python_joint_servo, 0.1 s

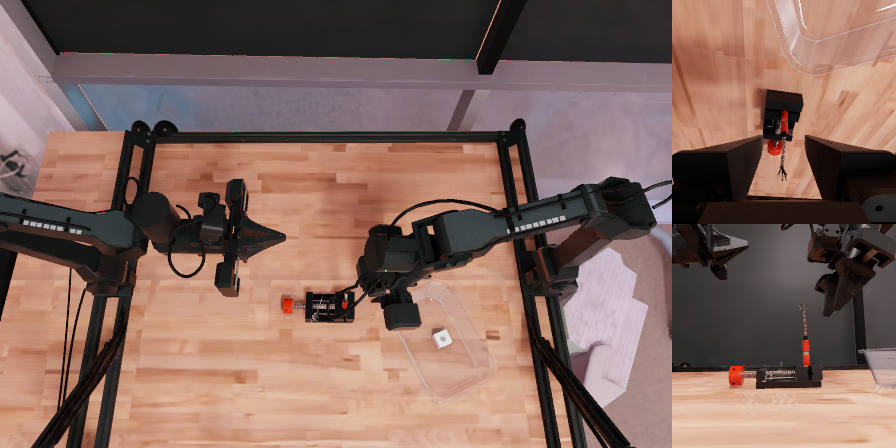R joints 8 92 70 -45 0 0, 371 51 133, 40 5 -91, -14 99 0, 39. Camera 480 321 1035, -4 -41 -91, -100 1 4
arm.servo_j([0.135, 1.599, 1.227, -0.779, 0.000, -0.001])
arm.gripper.move(0.039)

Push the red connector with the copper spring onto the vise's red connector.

arm.servo_j([0.135, 1.575, 1.229, -0.807, 0.000, -0.001])
arm.gripper.move(0.040)
